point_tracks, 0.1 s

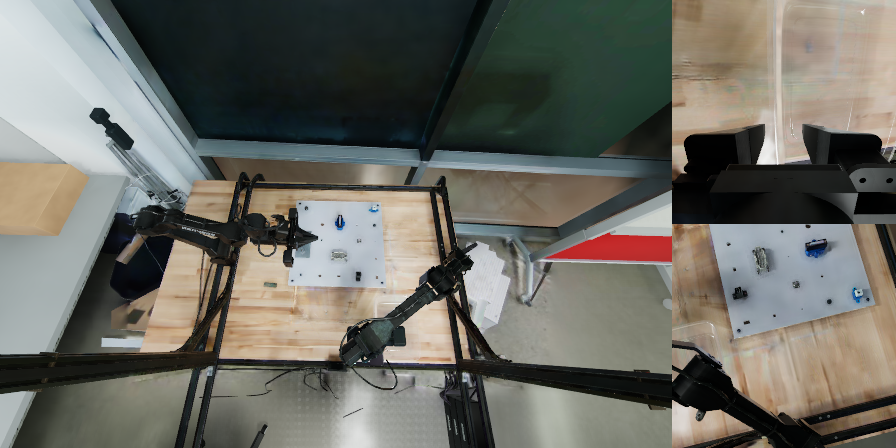R 147 392 893, 24 42 88, 97 -10 -22, 37. Camera 1029, 1 -43 -90
0: (374.4, 335.2, 0.788)
1: (369.9, 336.5, 0.899)
2: (386.4, 336.4, 0.887)

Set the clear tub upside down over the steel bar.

0: (373.8, 335.3, 0.793)
1: (371.4, 336.7, 0.904)
2: (384.7, 336.6, 0.893)
